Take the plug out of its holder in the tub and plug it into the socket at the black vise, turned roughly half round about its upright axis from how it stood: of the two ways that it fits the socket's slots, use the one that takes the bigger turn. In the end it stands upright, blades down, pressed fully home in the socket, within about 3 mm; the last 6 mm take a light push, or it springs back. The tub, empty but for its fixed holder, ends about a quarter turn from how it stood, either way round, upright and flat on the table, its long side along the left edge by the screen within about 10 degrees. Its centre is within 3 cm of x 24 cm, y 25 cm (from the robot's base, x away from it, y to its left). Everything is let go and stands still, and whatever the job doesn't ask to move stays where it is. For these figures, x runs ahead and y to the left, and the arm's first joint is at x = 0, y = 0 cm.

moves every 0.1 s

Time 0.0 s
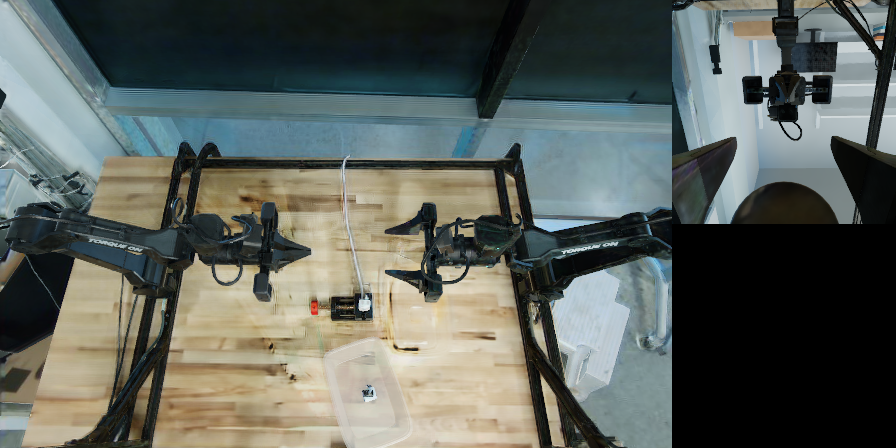C565 R523693323400506503497498400080

R500506489500499493495
R501512478500499485495
R501515471500499481493
R501516470500499480495
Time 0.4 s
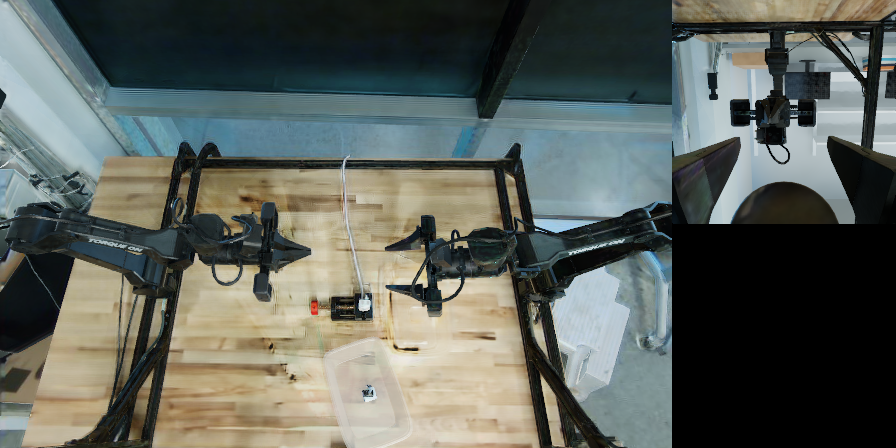C565 R524697314403526501499499400073

R501517470500499480492
R502517470501499479495
R502516470501499480493
R502517470501499480495
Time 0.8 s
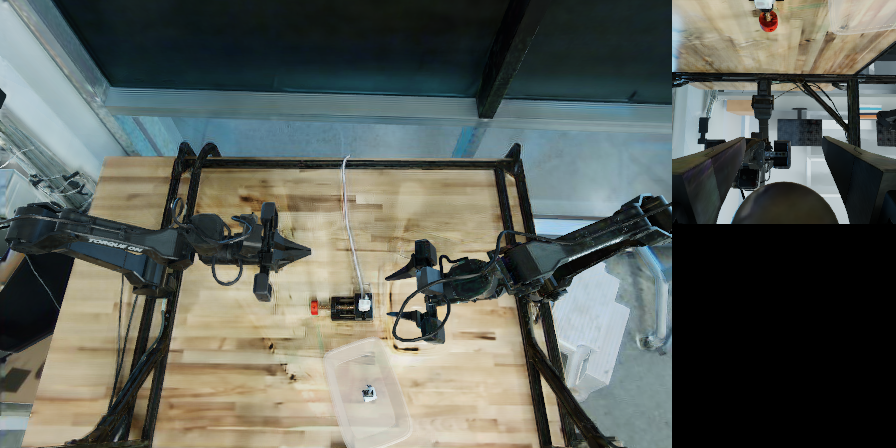C565 R525703302414552500500500400064

R501517470500499480492
R501517470500499479495
R502517470500499479492
R503516469500498480495
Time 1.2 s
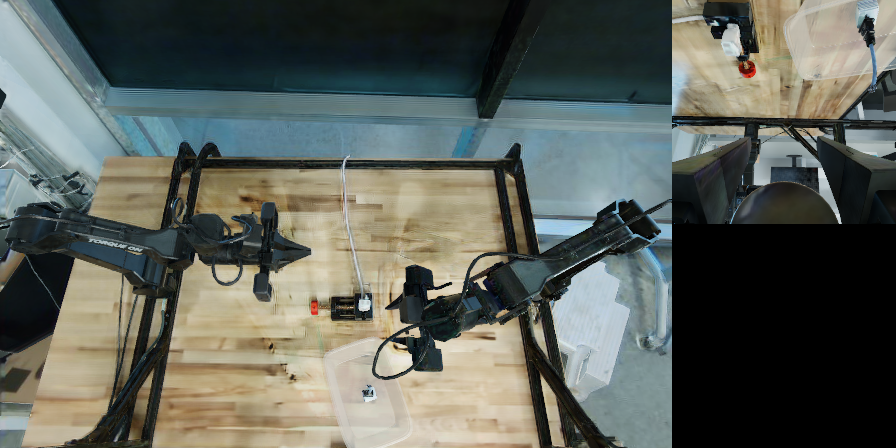C565 R525709290432574499501500400054

R502516469500498480492
R502516470500499480495
R503516469500499480492
R503516470501499480495
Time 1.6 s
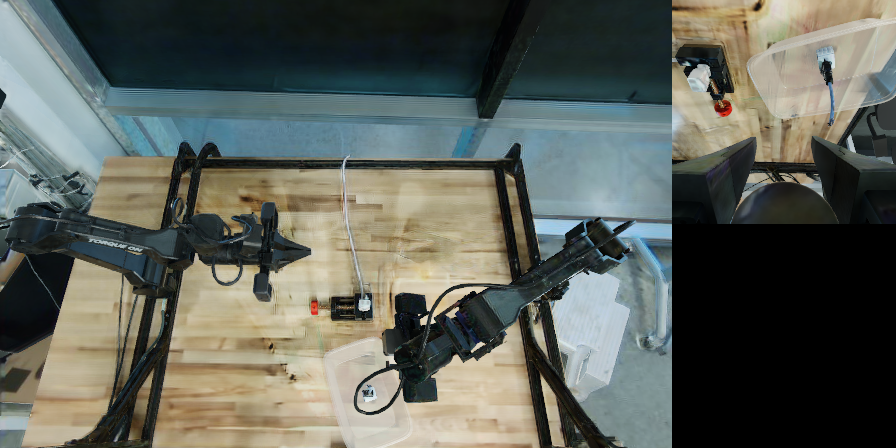C565 R526716278455590498503500400045

R502510482500499488500
R501508485500499489495
R501509483500499488495
R502510481500499488500
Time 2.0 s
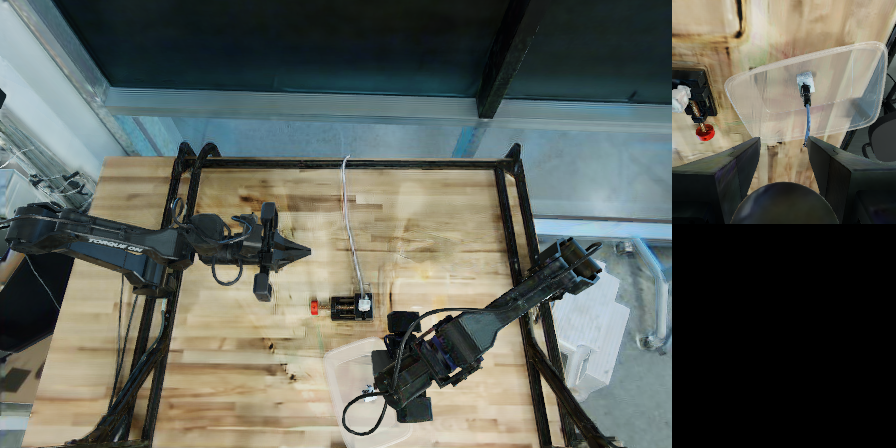C565 R526719271471596498505499400040

R501506489500500493500
R501505492501500494495
R501505491501500494495
R501505491501500494500
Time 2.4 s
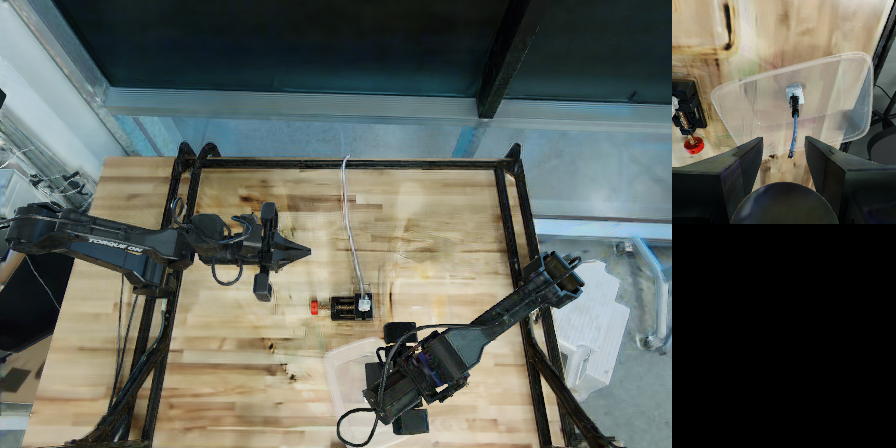C565 R527721267480598499505500400035

R501503492500500495500
R501503495500500495500
R501503495500499496500
R500503495500499496500
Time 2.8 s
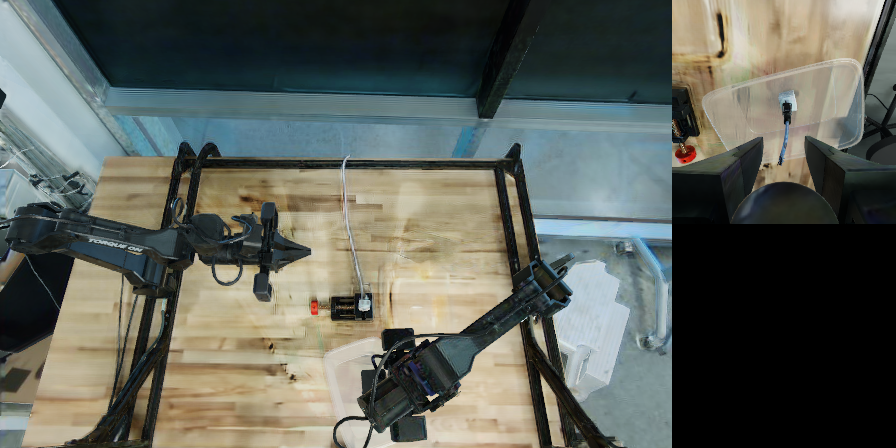C565 R527722264486599499505499400035

R500503494500500497500
R501502495500500497500
R501502497
hold
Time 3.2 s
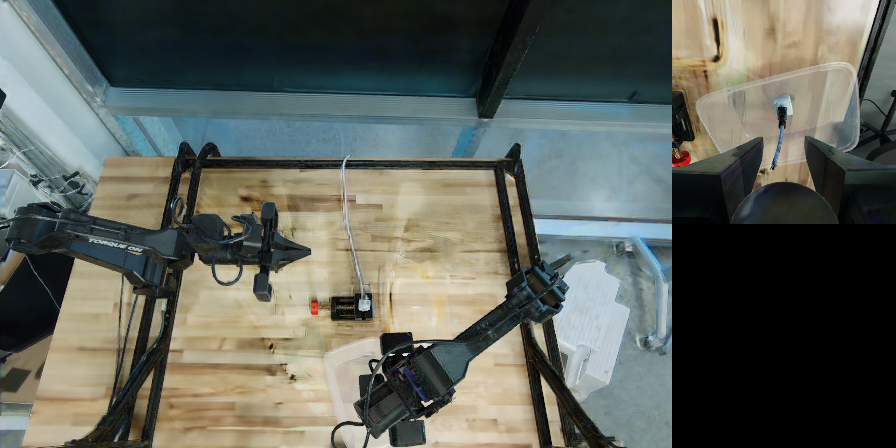C565 R527723263489599499505499400035

hold
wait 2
R494512500
R488523500500500498500
R484531501500500497500
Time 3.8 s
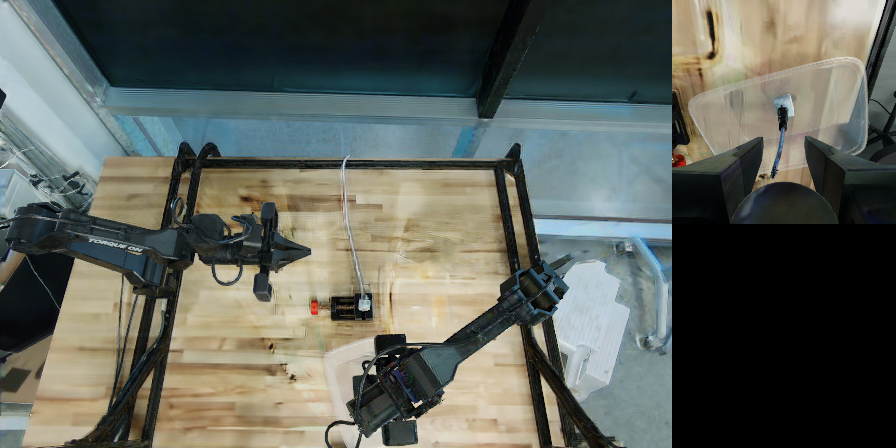C565 R524729263491600499505499400035

R486529500500500496500
R488525500500500497500
R493514500
R494511500500500499495
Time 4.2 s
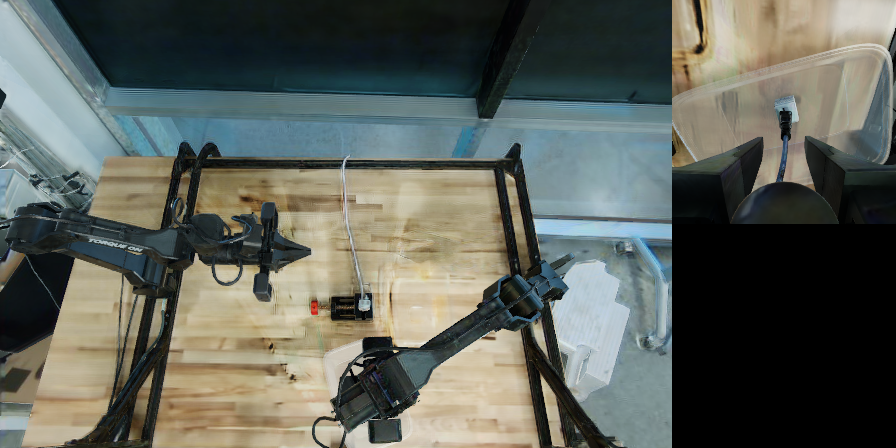C565 R520738263494600499504499400034

R494511500500500498495
R494512499
R495509501
R498505500
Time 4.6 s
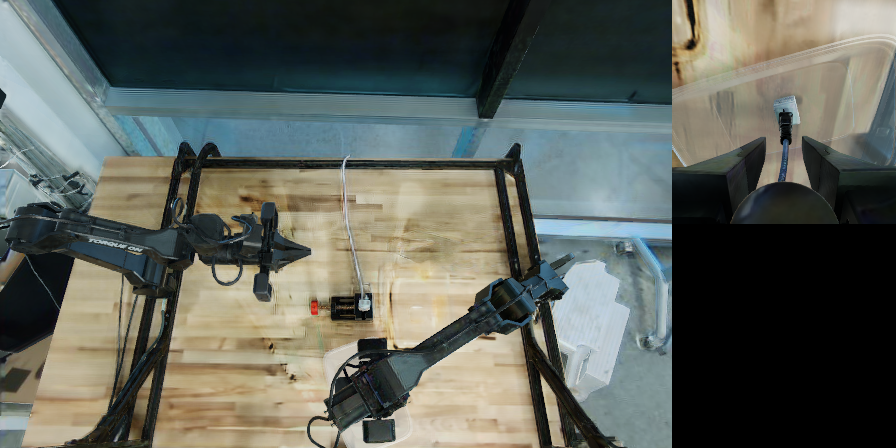C565 R518741263496600499504499400030

R499504500500501499500
R499504500
R498506500
R498506500
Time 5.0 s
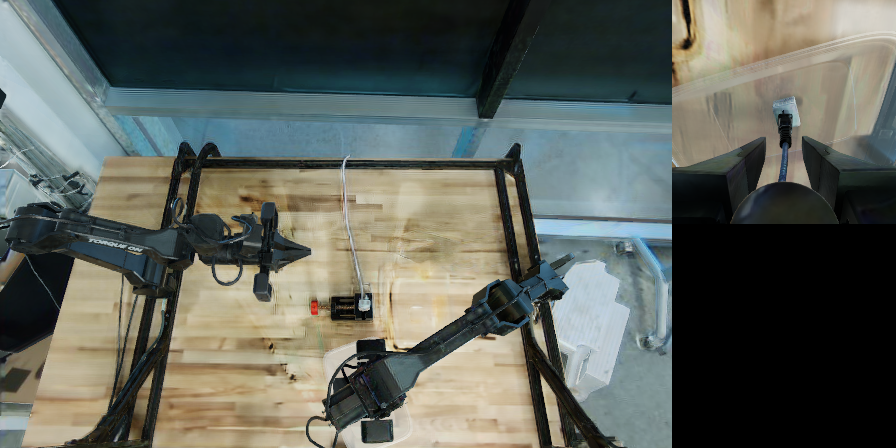C565 R518744263497600499504499400030

R498506500
R499506500
R500503500
hold
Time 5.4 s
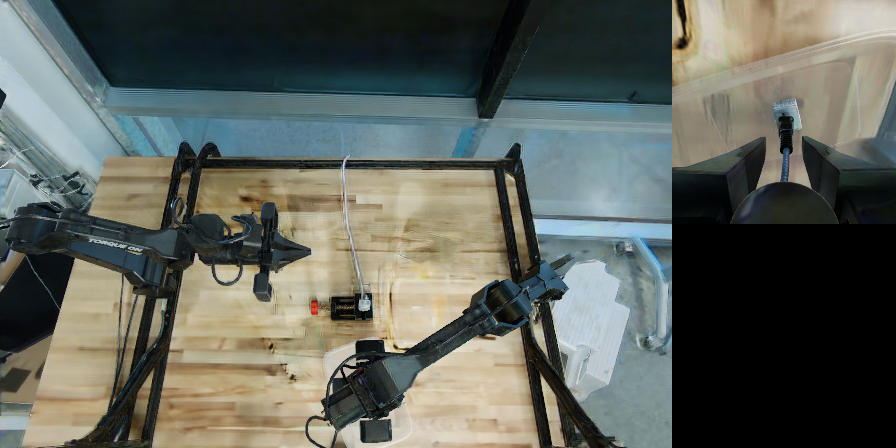C565 R517745263497600499503499400030

hold
hold
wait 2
R500500500500500499469
R499500500500500499469
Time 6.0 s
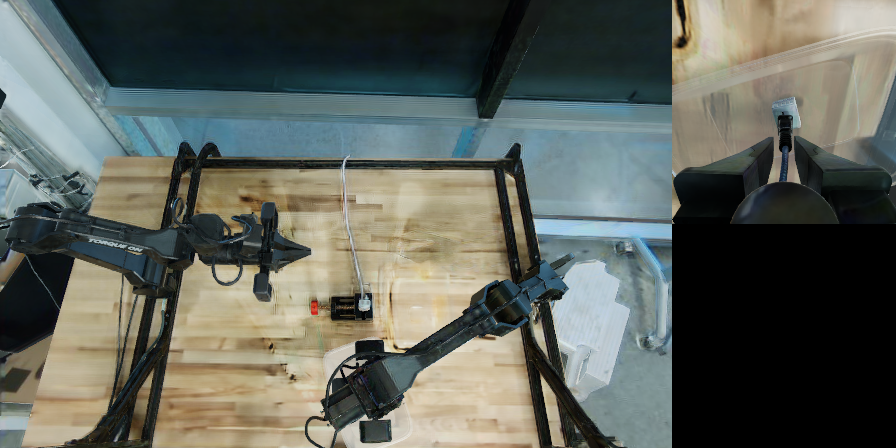C565 R517745263497600499503499400014

R500500501500500500483
R500501501500500500491
R500501500500500500491
R500501499500500500490
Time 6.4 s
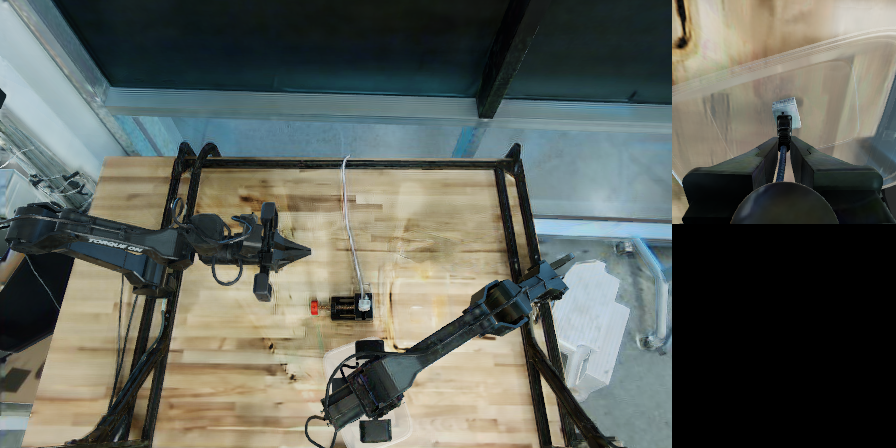C565 R517745263497600499503499400010

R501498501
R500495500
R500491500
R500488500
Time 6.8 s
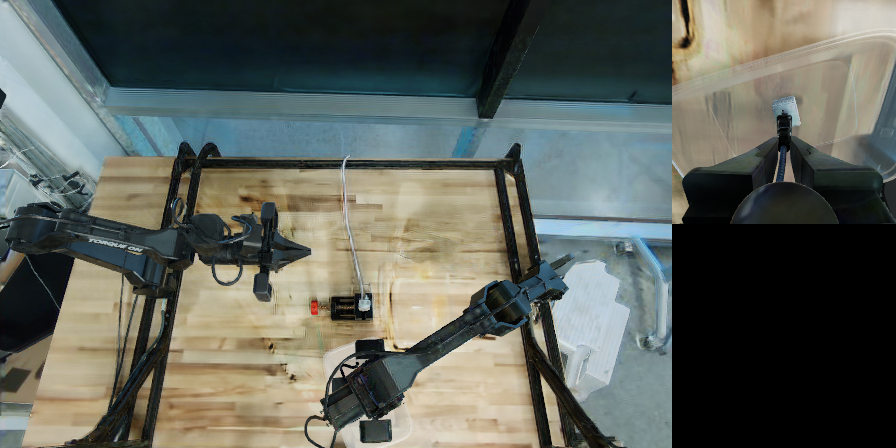C565 R517743263498600499503499400010

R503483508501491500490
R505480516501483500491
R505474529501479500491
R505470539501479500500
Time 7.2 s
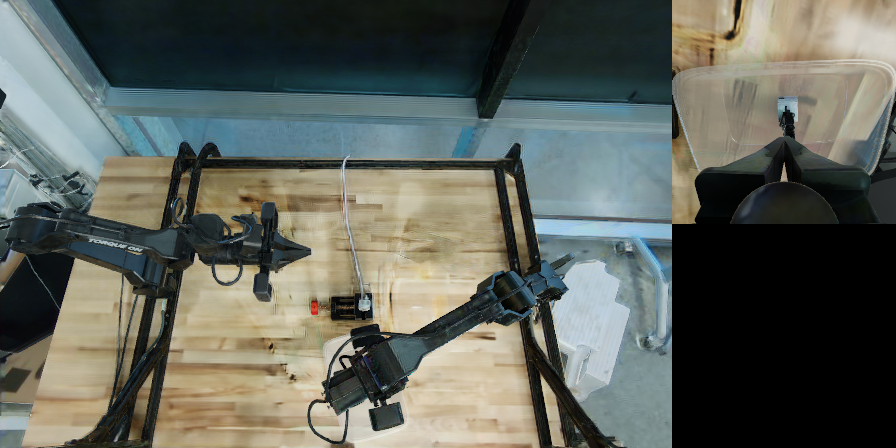C565 R519734271498600499525499403000

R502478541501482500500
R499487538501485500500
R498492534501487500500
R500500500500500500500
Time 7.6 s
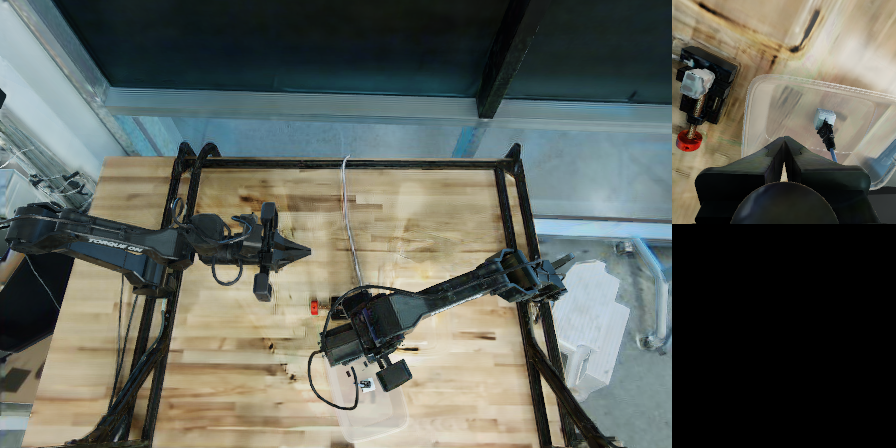C565 R518729285499600500543500410000

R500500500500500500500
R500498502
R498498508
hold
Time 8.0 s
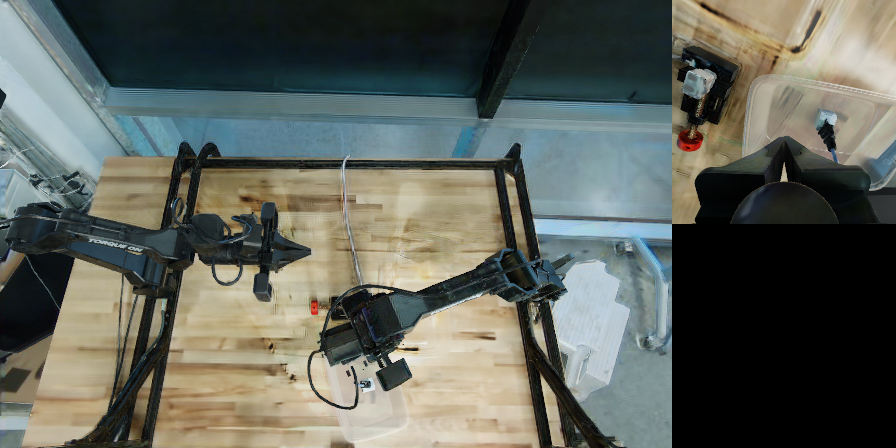C565 R518729285499600500544500410000

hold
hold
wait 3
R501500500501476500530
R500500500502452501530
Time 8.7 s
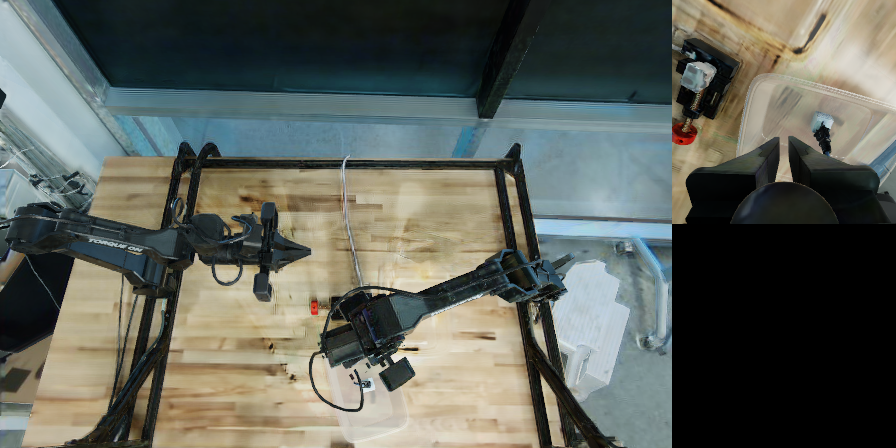C565 R518729285499600500560500420016

R500500500502440501540
R500499500502441501528
R496506487501464502517
R492514474500485502505
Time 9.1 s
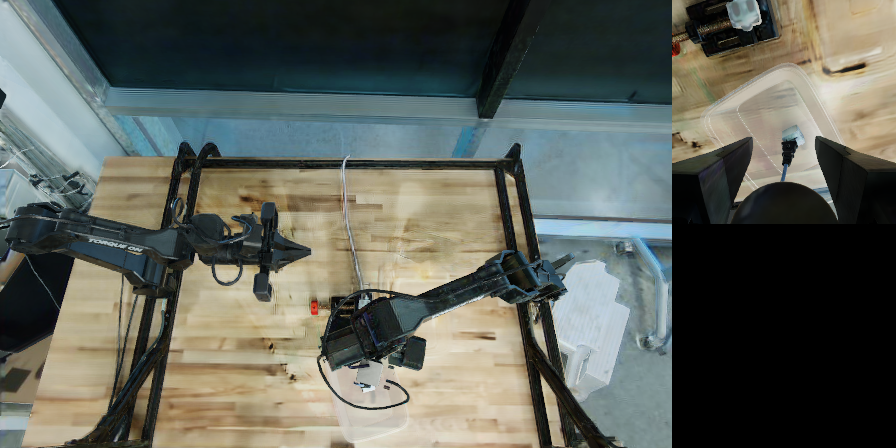C565 R517731282499600499596501473053

R494511479
R494510481499499502500
R492511477498498502500
R492514474499497502500
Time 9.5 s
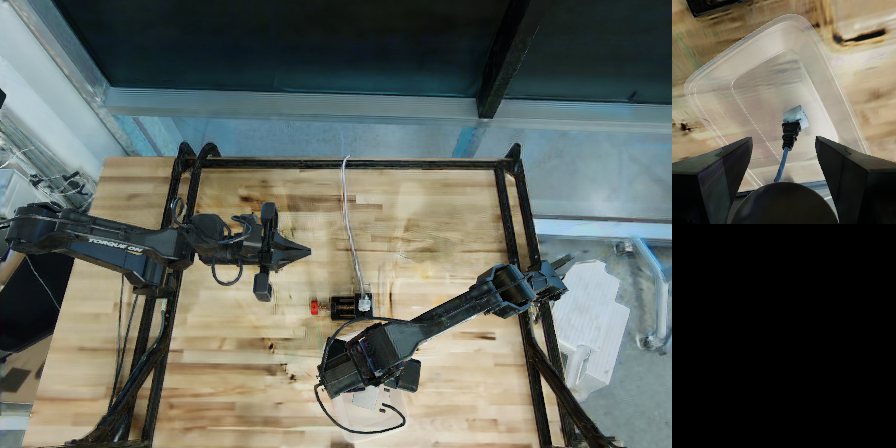C565 R515735275497600498597503475053

R495508485
R496506489499499501500
R495506487499499502500
R495506486
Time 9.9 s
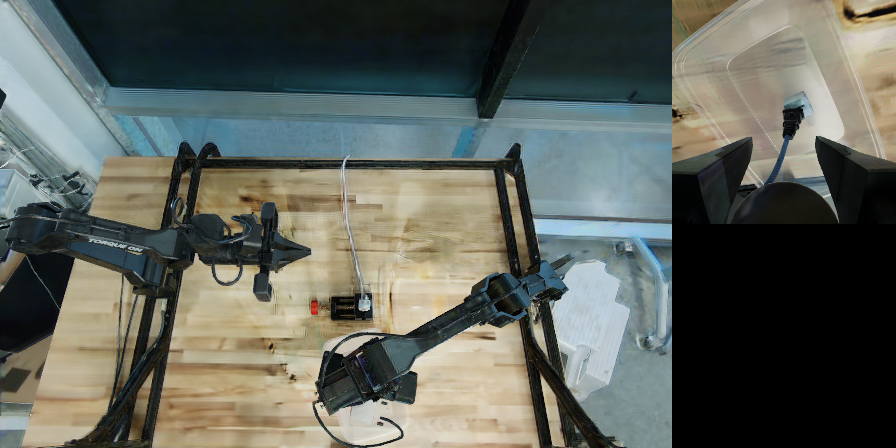C565 R513739268495600497597504478053

R497505489500499501500
R501502497500499500487
R504501503501499499487
R505500504501500498482
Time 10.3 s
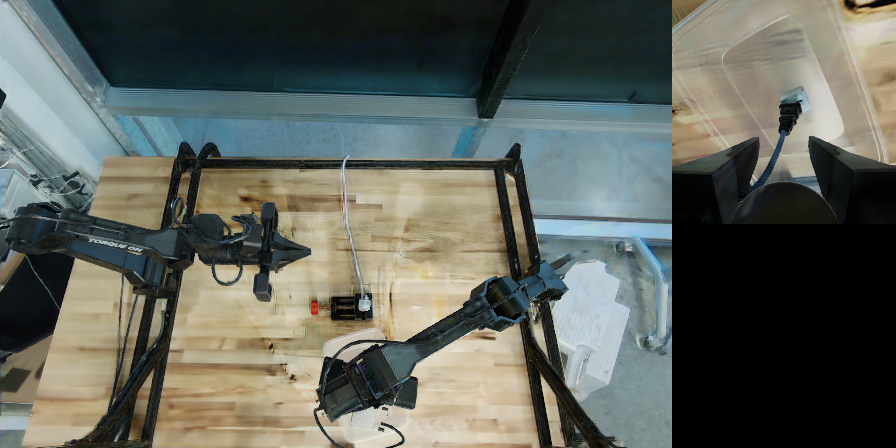C565 R514740267496600497598504478039

R504500504501500498489
R504499504501500499484
R504500504501500499489
R504500503500500499491
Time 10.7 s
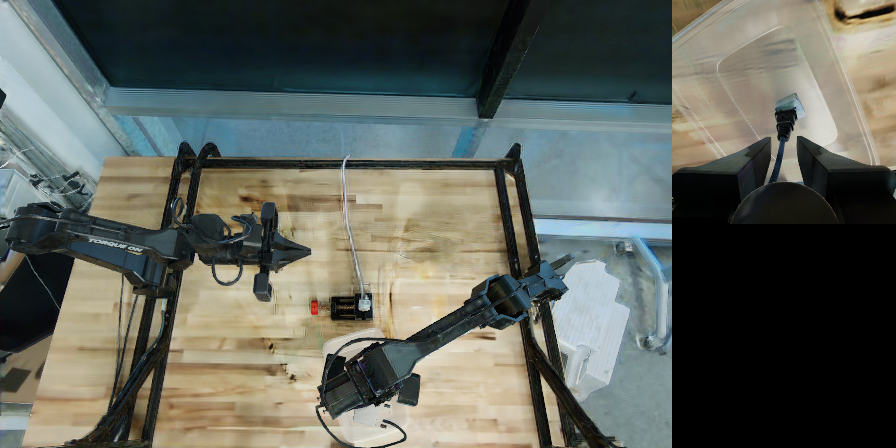C565 R516740268498600499598502478021

R503500503500500499500
R502499502
hold
hold
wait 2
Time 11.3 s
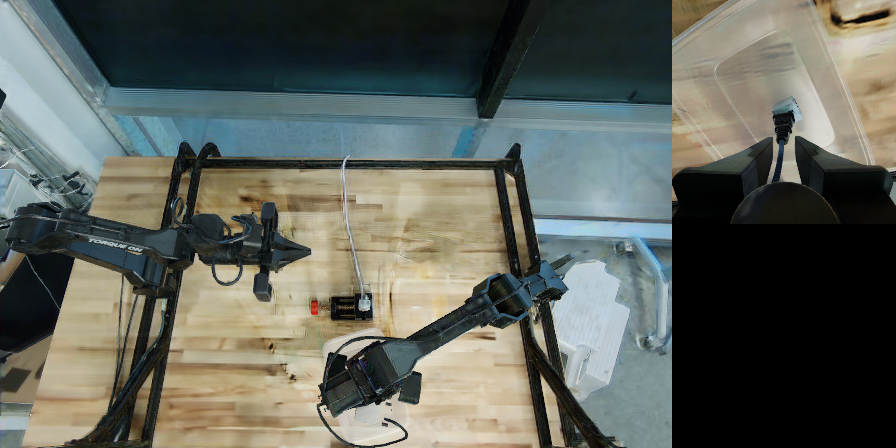C565 R516740269499600499598501478018

R500500500499524499517
R500500500498547498517
R500500500497560499511
R500500500498559499500
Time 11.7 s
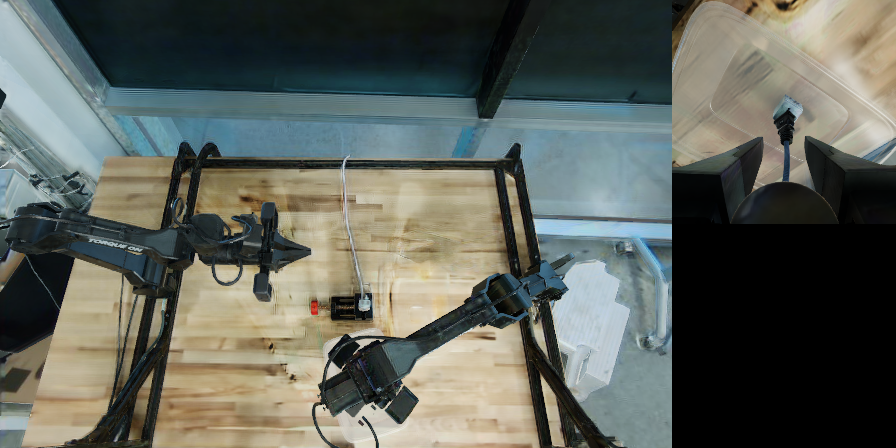C565 R517740269499600499567500426035

R500500500497559499500
R499499499497559499500
R500504500499539497500
R499508500500519497500
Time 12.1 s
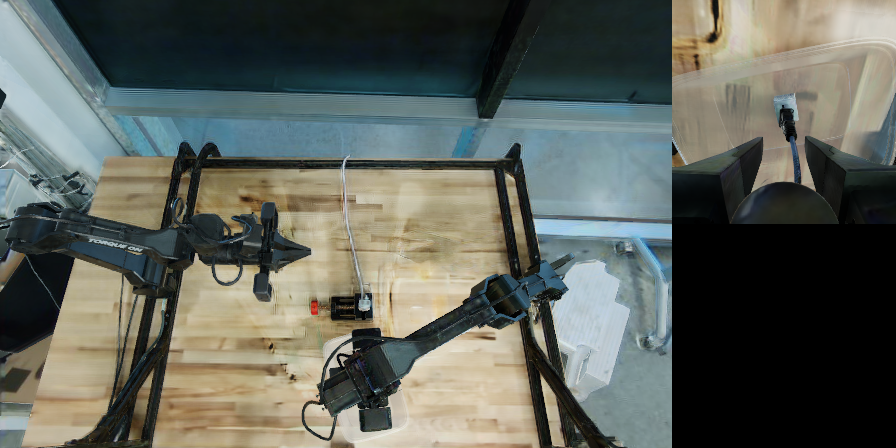C565 R517741268499600499507499400035

R499509499500507498500
R499507499500506498500
R499504499500504499500
R499504500500502500494
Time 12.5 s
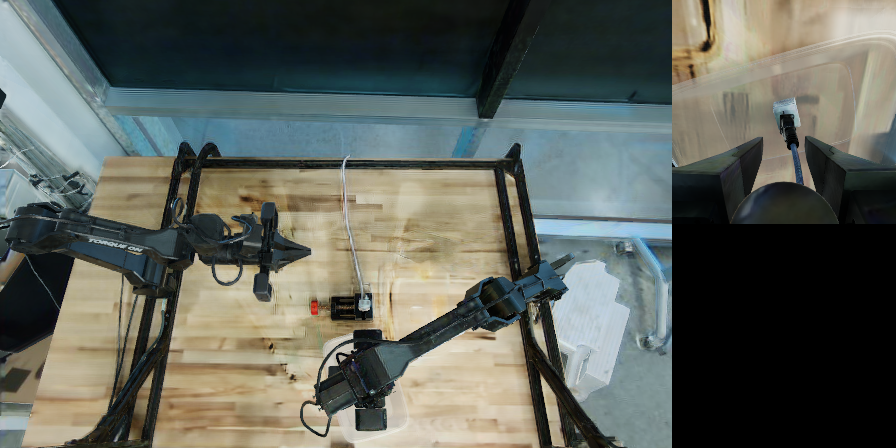C565 R516743268502600499500499400034

R500505500500500500494
R500507500
R500504500
R500502500500500500470
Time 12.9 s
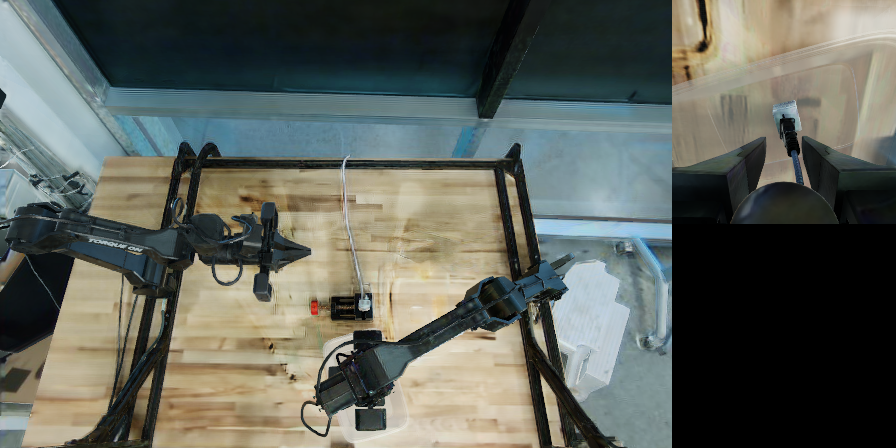C565 R517745268502600499500499400024

R500500500500500500470
R499500499500500500483
R500500500500500500490
R500500500500500500490
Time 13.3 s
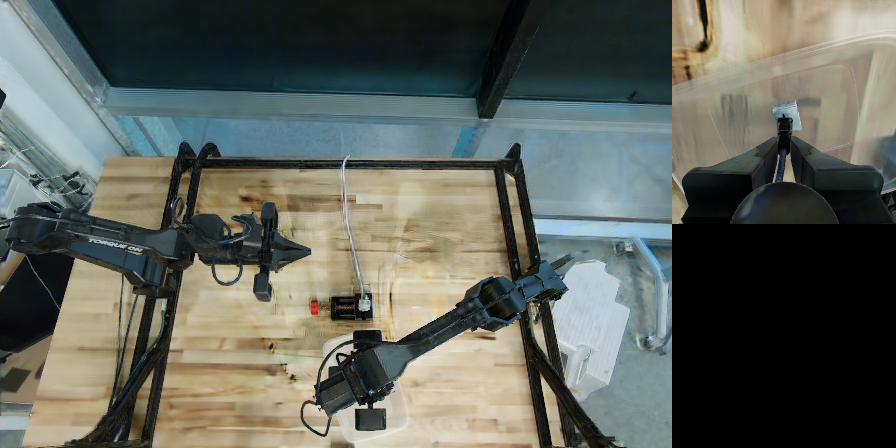C565 R517745268502600499500499400010

R500500500500500500490
hold
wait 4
R500498500
R500495500
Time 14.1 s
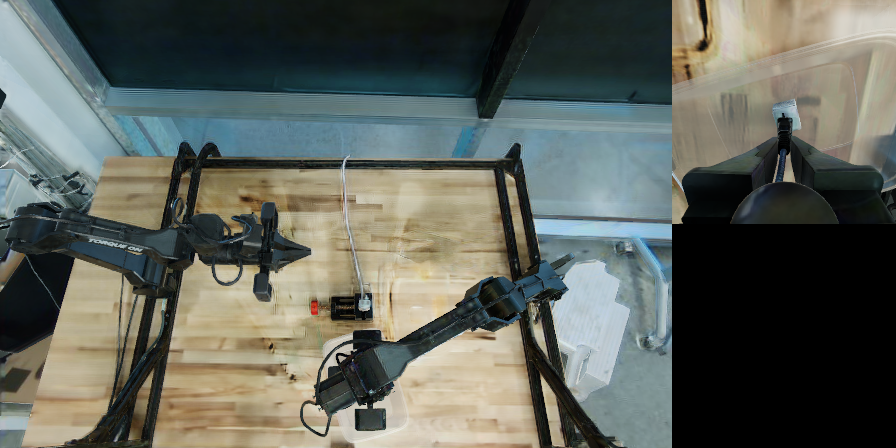C565 R516745268502600499500499400010

R500492500
R501492500500500501490
R501490499499500502490
R501488500500500503490
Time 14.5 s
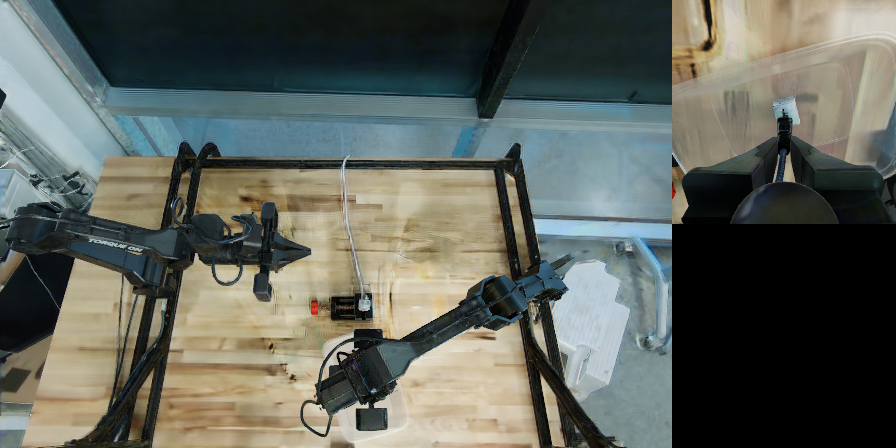C565 R517741268500600499501499400010

R500492500
R501497500
hold
hold
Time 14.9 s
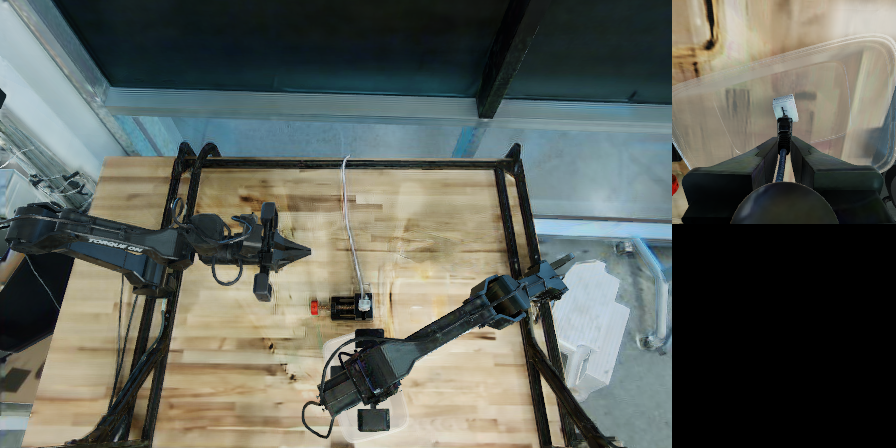C565 R517740268499600499501499400010

hold
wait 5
R501493507500492500490
R503487513501484500490
R504478525501479500490
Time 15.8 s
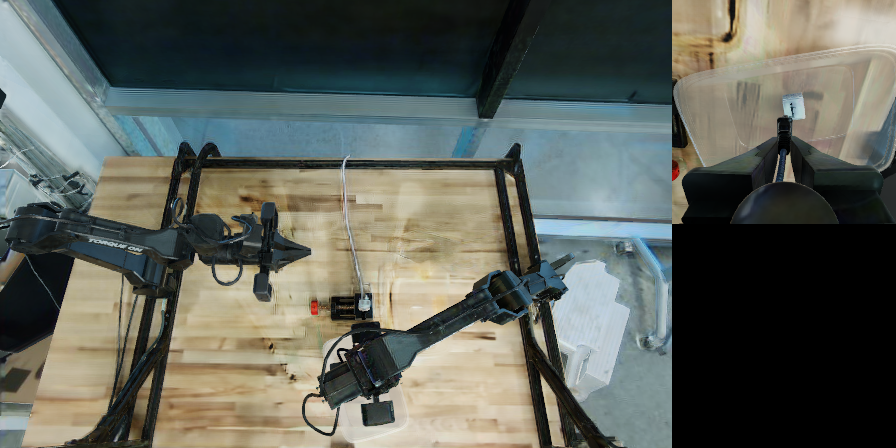C565 R517736272499600499514499401010

R505474533501479500490
R503477536501481500490
R500485536501483500490
R500491529501486500490
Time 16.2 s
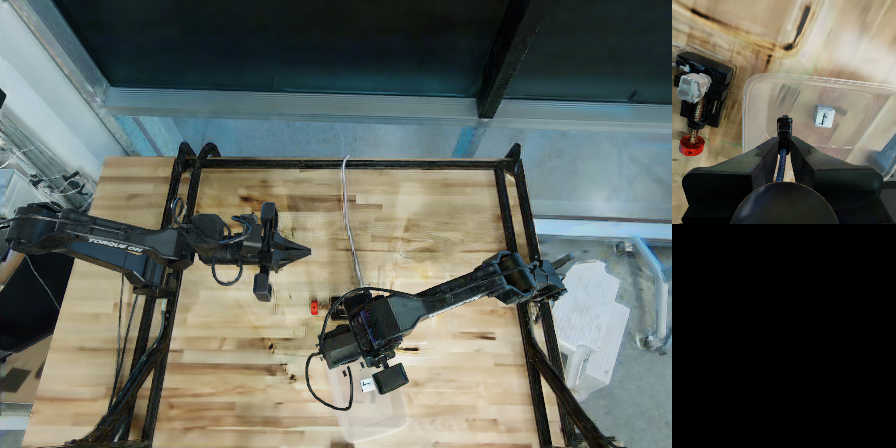C565 R518729284500600499536499407010

R498493530501486501490
R497496533501485500490
R497498531501486500490
R497498527501487500490
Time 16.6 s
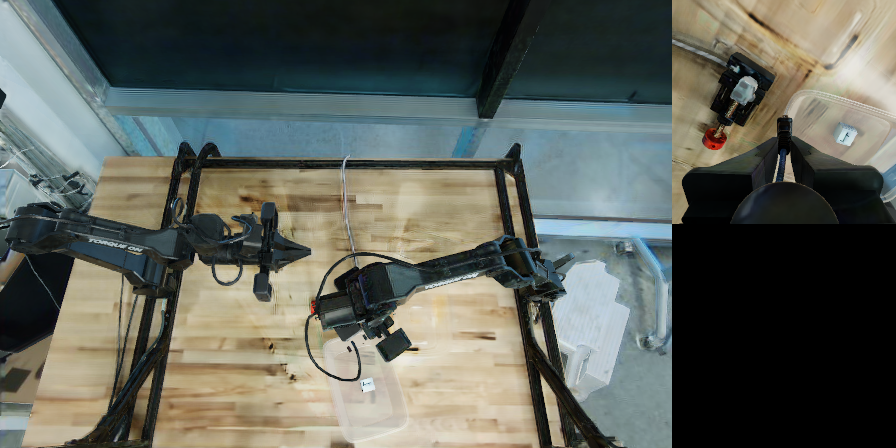C565 R517727298500600500556500417010

R497498521500489500490
R497498519500490500490
R498498516501492500490
R499498511501494500490
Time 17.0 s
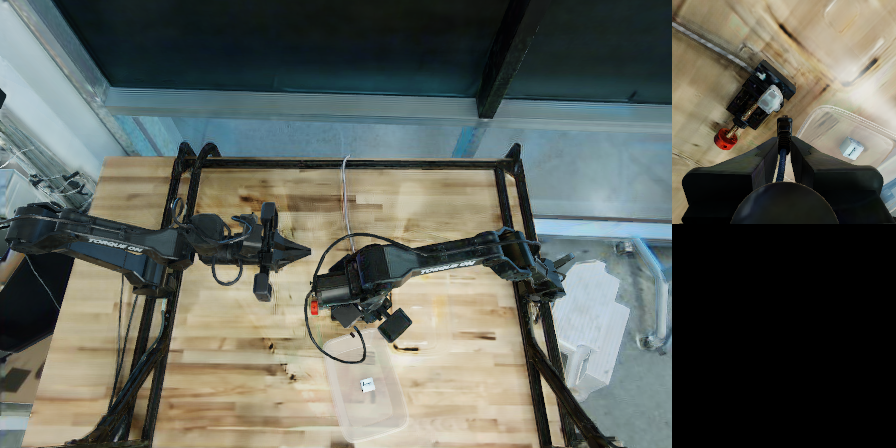C565 R516726306500600500566500424010

R499499509500493500490
R499499508500493500490
R499499507500493500490
R499499506500494500490
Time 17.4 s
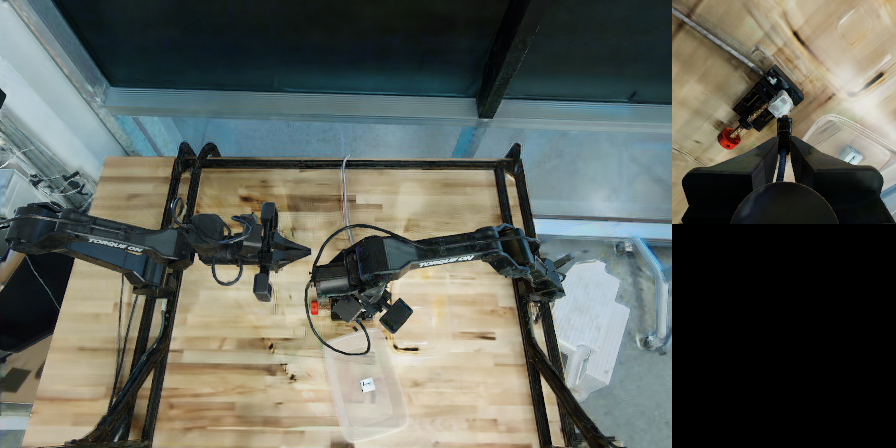C565 R515725309500600500572500431010

R499499506500494500490
R499499506500494500490
R499499505500495500490
R499499502501482500490
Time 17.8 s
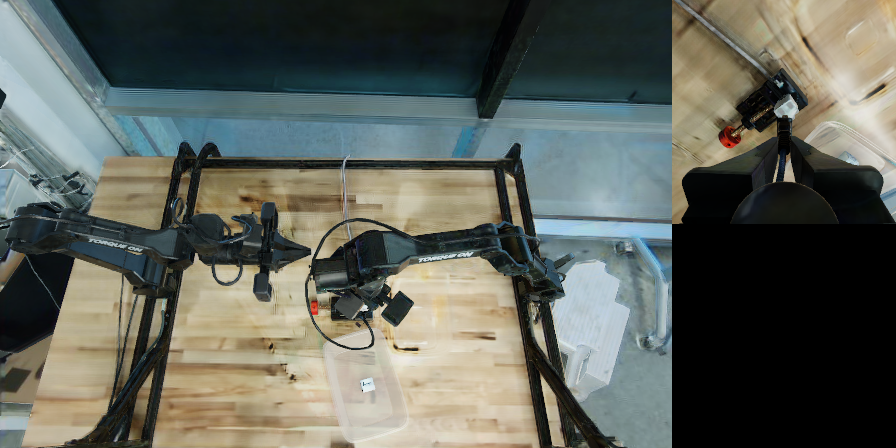C565 R515725311500600500579500438010

R500501500501467500490
R500500500501460501490
R500500500501460500490
R500500500501477500490
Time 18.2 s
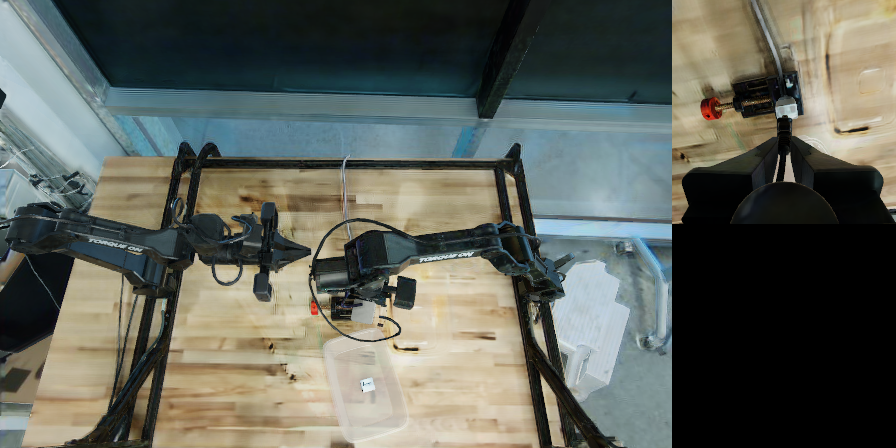C565 R515725311500600500599500484010

R500500499501492500490
hold
hold
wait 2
R500500500500478500490
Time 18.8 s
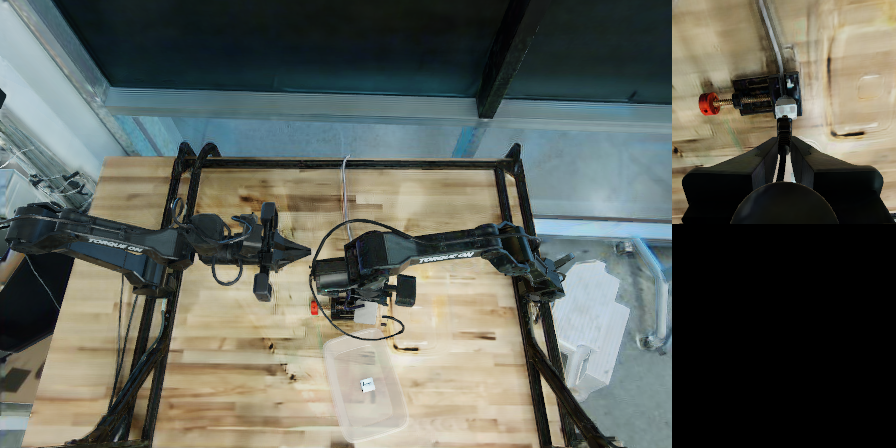C565 R515725311500600500600500491010

R500500500501456500490
R500500500502445500490
R500500500502445500490
R500500500502446500490
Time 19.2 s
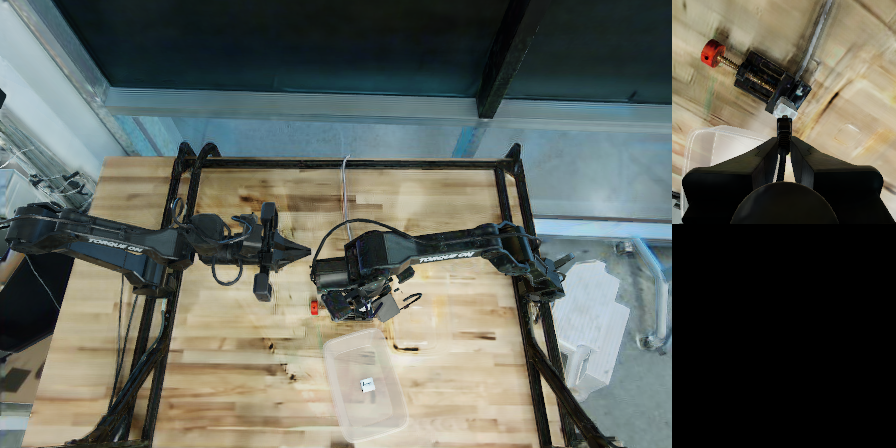C565 R514725311500600501581499559010

R501500500502446500490
R500499500502446501490
R500500500502445500490
R501504499500464500490
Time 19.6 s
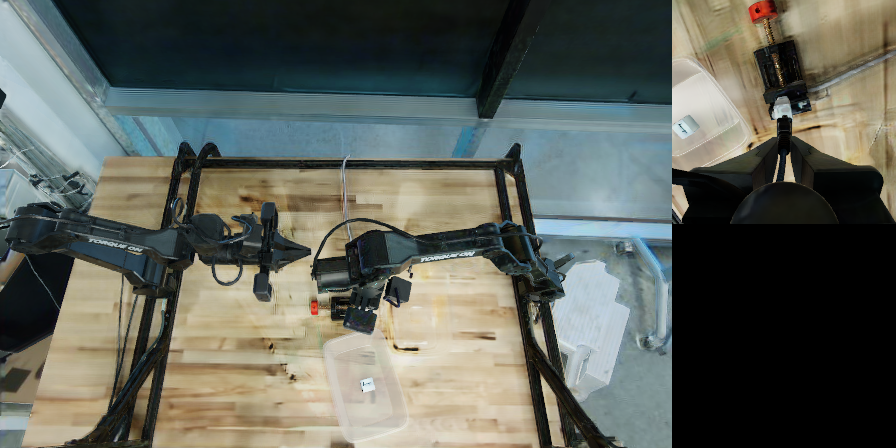C565 R514725311499600501520499598010

R501505500498484500490
R501507500498495500490
R501506500498496500490
R501506499498495500490
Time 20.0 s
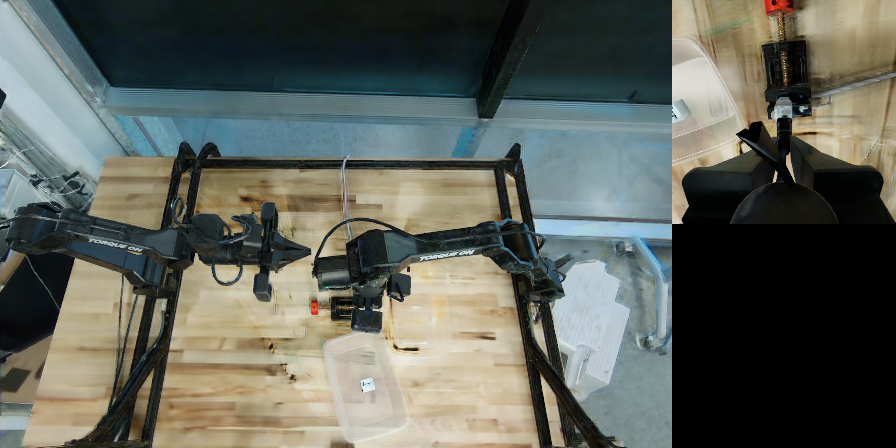C565 R514728311500600498510502599010

R501506499498495500490
R501504499499496500490
hold
hold
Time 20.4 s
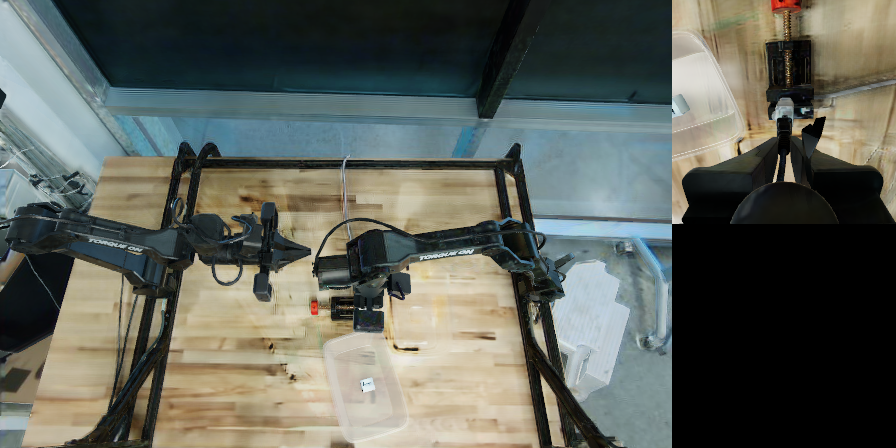C565 R515729311500600497506503600010

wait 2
R499500501500496500490
R498501500500492500490
R498503500500493500490
R499505500
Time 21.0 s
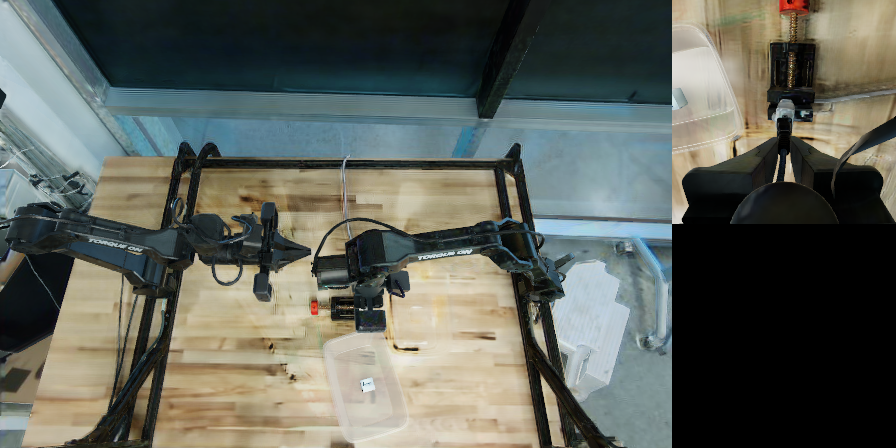C565 R514730311500600496498504600010

R500506500
R500506500
R500503500
hold
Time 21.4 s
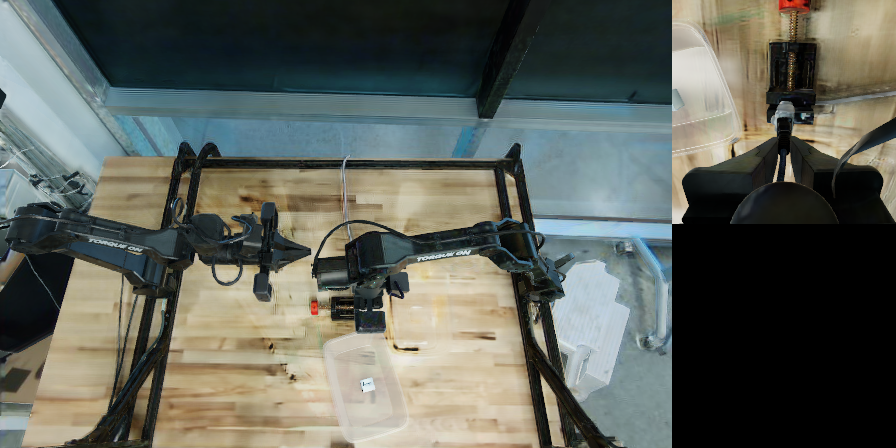C565 R514732311500600496498504600010

hold
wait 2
R500503500
R500505500
R500506499
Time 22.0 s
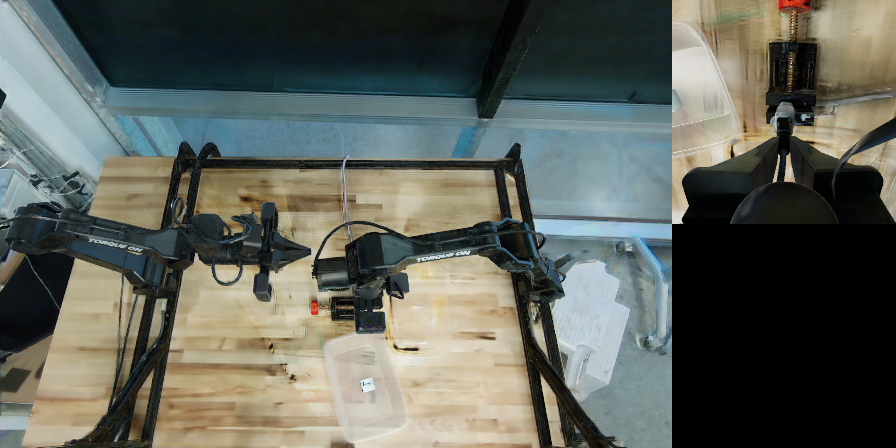C565 R514733311500600496498504600010

R500506500
R500507500
R500507500
R500505500
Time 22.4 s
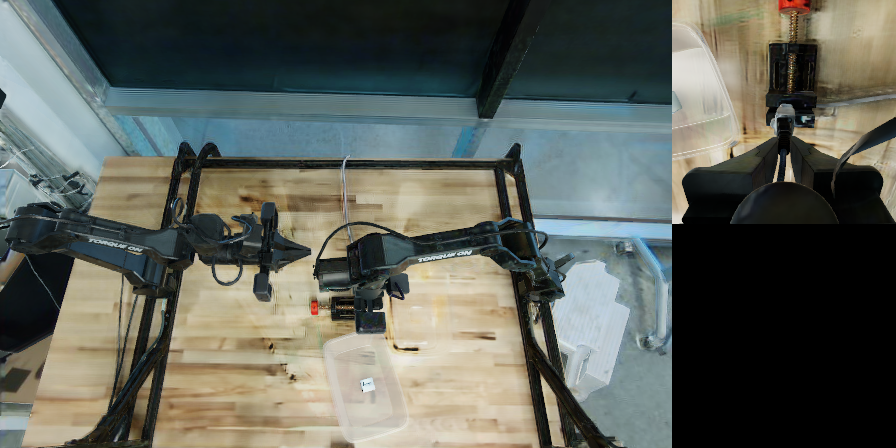C565 R514733311499600496498504600010

R501505500
R501504500
R501504500
hold
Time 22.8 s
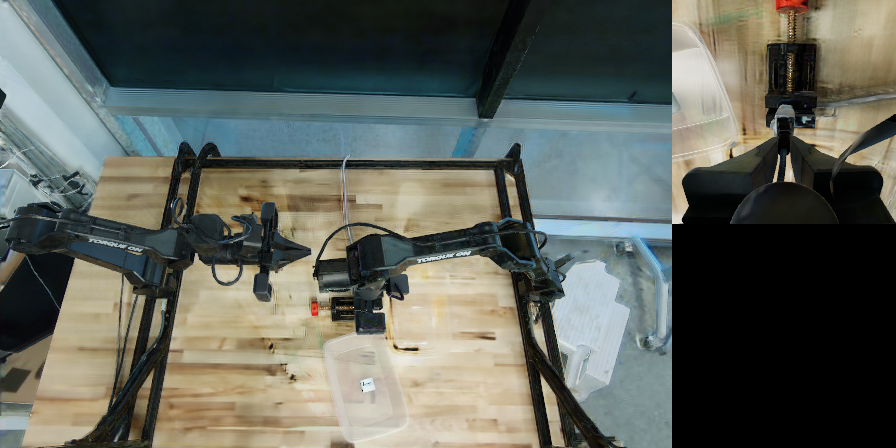C565 R514734311499600496498504600010

hold
hold
R500500501500501500520
R500499500500500500520
R500499500500500499516
